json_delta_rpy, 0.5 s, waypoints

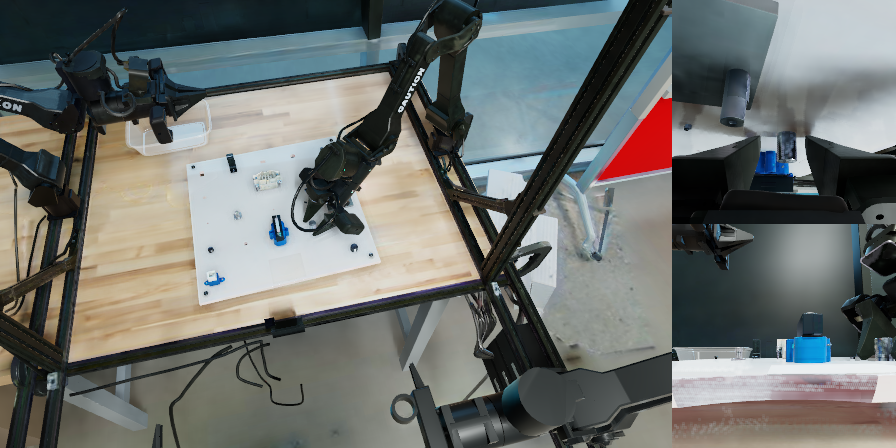R 370 168 39, 64 23 -74, -33 94 0, 37. Camera 440 708 838, -13 -55 -83, -97 22 0

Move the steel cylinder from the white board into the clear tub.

{"arm": {"position": {"x": -2.9, "y": 0.9, "z": 3.4}, "grip": 0.00}}
